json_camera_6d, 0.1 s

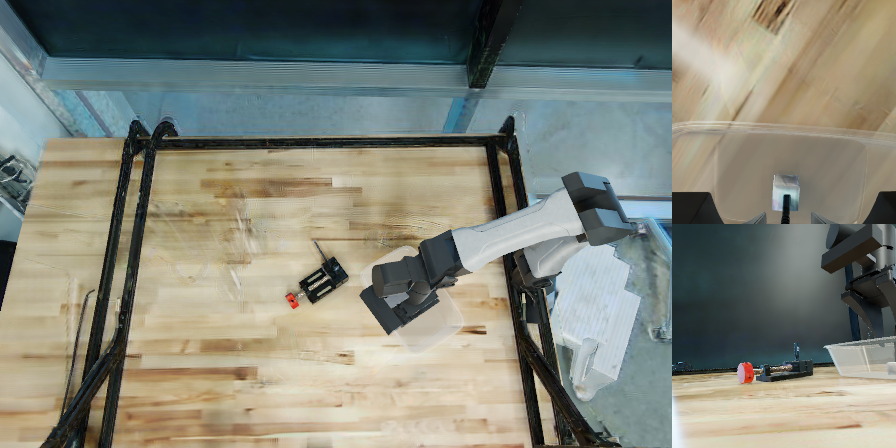R 165 156 1041, -18 50 85, -57 -75 33, 36. Camera 1080, 1 -39 -92
{"arm": {"position": [0.165, 0.156, 1.041], "rotation": [-0.801, 0.423, -0.424, -0.571, -0.754, 0.326], "gripper": 0.036}}

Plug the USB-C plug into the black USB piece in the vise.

{"arm": {"position": [0.172, 0.159, 1.055], "rotation": [-0.817, 0.412, -0.403, -0.550, -0.766, 0.332], "gripper": 0.029}}
